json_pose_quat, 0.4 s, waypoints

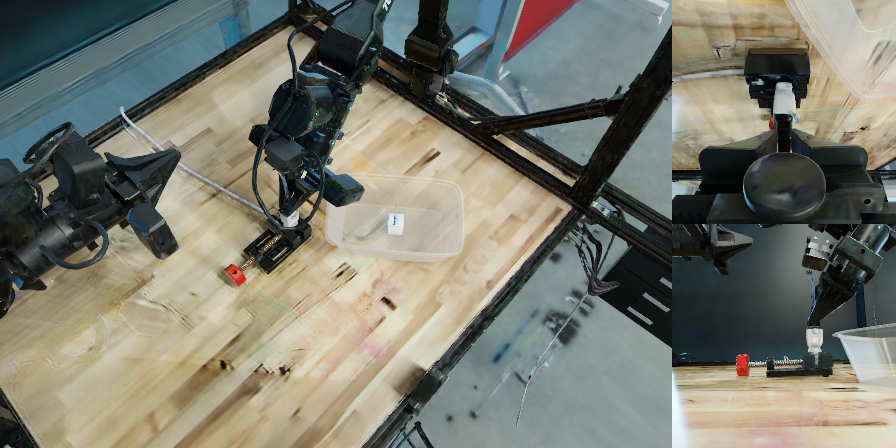R 417 55 95, 58 2 -82, -2 100 1, 12. Camera 693 430 747, -39 -38 -84, -70 71 -1
{"arm": {"position": [0.417, 0.055, 0.095], "rotation": [0.304, -0.009, 0.953, 0.006], "gripper": 0.012}}

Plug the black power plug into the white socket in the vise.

{"arm": {"position": [0.417, 0.055, 0.093], "rotation": [0.301, -0.007, 0.953, 0.005], "gripper": 0.036}}
